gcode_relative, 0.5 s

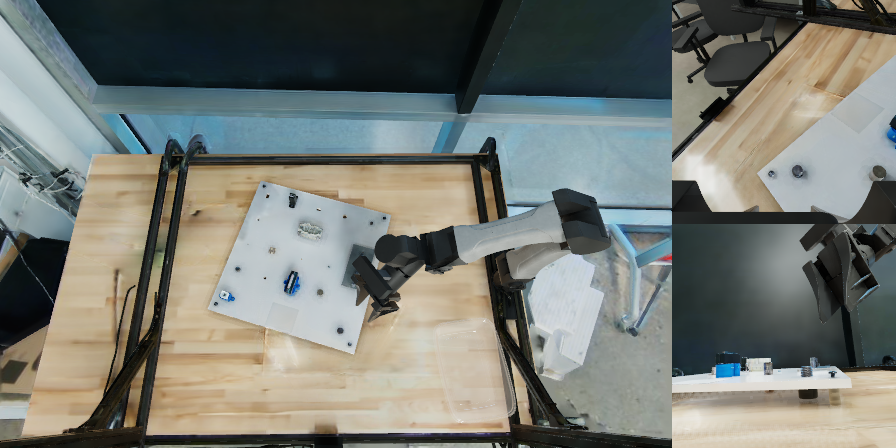R 373 98 120, 64 53 -55, 55 -82 -16, 45. Camera 448 294 1081, -1 -39 -92, -100 0 1

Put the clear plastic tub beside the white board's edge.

G91 G1 X-44.5 Y27.1 Z2.6 A-1.2 B7.4 C18.5 S44.3
